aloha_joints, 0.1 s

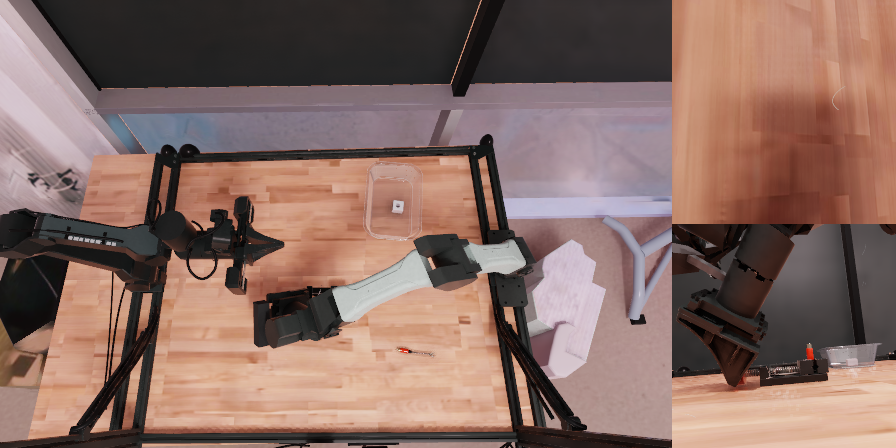R joints 18 142 113 -32 34 1, 539 77 25, 55 -41 -72, -1 -87 49, 41. Camera 439 315 1065, -1 -39 -92, -100 2 0
[0.316, 2.479, 1.974, -0.567, 0.594, 0.019, 0.56]

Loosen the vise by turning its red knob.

[0.330, 2.498, 2.006, -0.619, 0.655, -0.003, 0.55]
